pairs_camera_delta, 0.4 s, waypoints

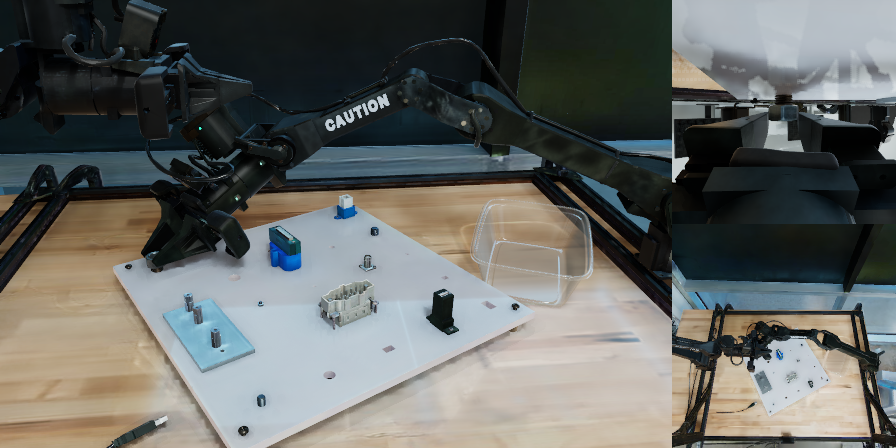R -233 40 773, -66 66 -37, 68 31 -66, 25. Camera 428, 0 -90 -44

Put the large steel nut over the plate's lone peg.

position x=+0 y=-17 z=-8 rotation rx=-1.4 ry=-0.6 rz=+1.1 grip=-14
